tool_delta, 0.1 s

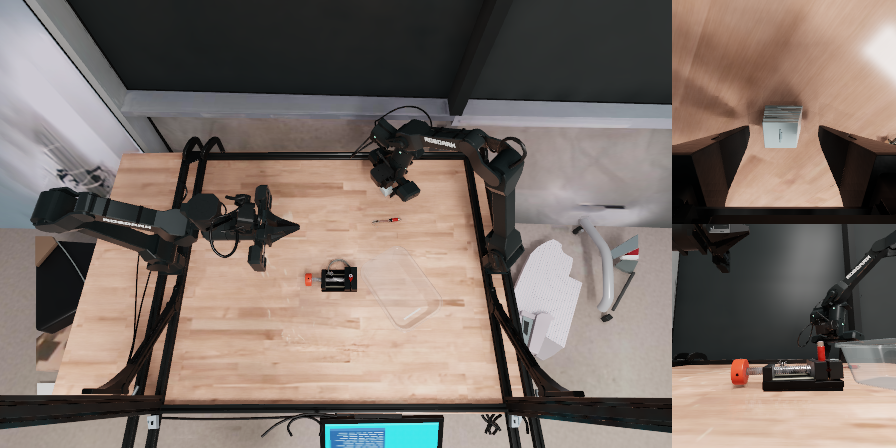R 159 1005 588, -18 98 -11, 54 1 -84, 58. Camera 1028, 0 91 42, 100 0 0

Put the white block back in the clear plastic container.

R501501504500500500458
